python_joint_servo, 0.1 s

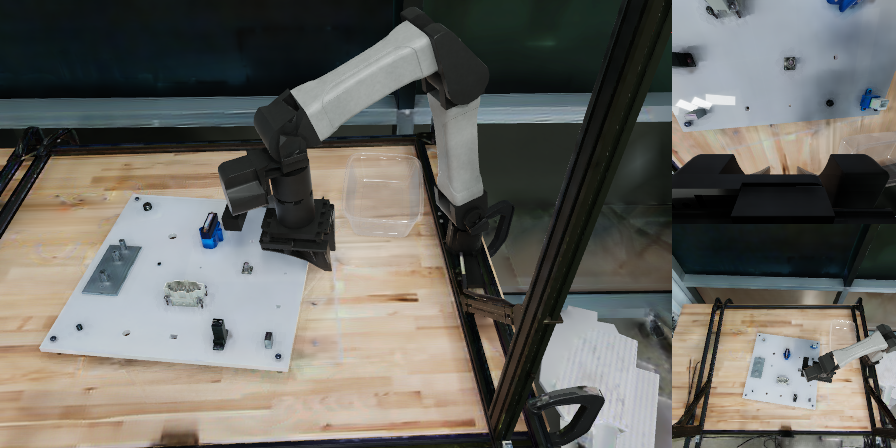R joints 21 103 81 -73 4 31, 248 104 101, -6 -10 -99, -17 -98 11, 40. Camera 260 744 727, -3 -75 -66, -100 4 0
arm.servo_j([0.360, 1.797, 1.409, -1.272, 0.076, 0.540])
arm.gripper.move(0.040)

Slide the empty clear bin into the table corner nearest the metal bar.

arm.servo_j([0.310, 1.669, 1.289, -1.267, 0.122, 0.471])
